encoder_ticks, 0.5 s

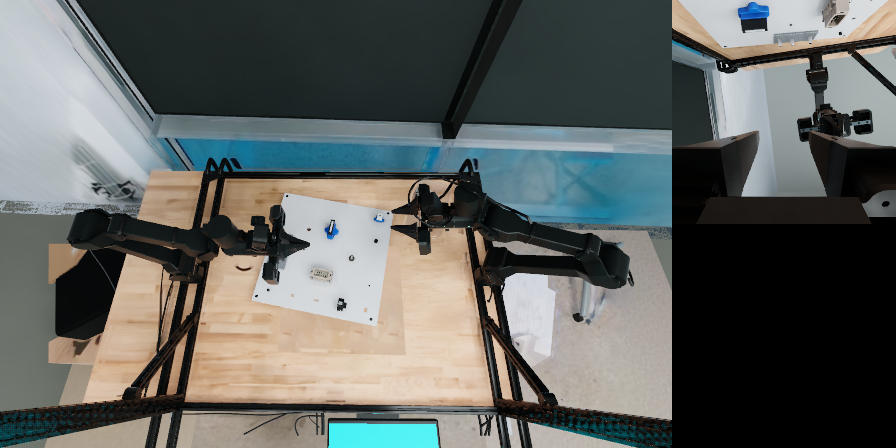R joints -26 50 32 0 -21 1, 312 -85 239, 96 -8 -28, 11 99 11, 45. Camera 455 297 1025, 2 -42 -91, -100 -2 -1
1750,2613,2408,2051,1812,2054,45

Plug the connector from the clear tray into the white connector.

1504,2628,2458,1857,1646,1902,44
